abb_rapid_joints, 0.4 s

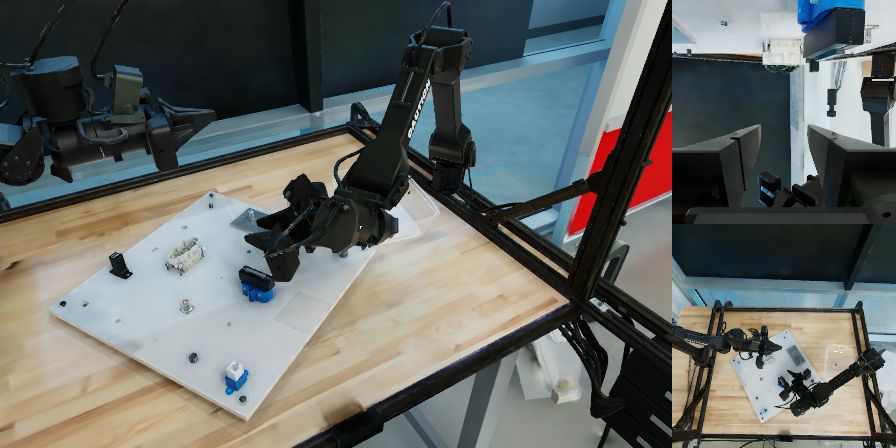R joints 31 119 77 -10 71 53, 465 92 129, 66 -70 -26, 73 68 2, 38. Camera 656 680 588, -39 -70 -59, -87 49 0
MoveAbsJ [31.4,119.5,76.5,-9.9,71.1,52.5], vmax, fine, tool0;
g_MoveTo 37.8;

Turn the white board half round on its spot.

MoveAbsJ [32.1,131.4,95.3,-38.9,72.5,75.1], vmax, fine, tool0;
g_MoveTo 36.7;
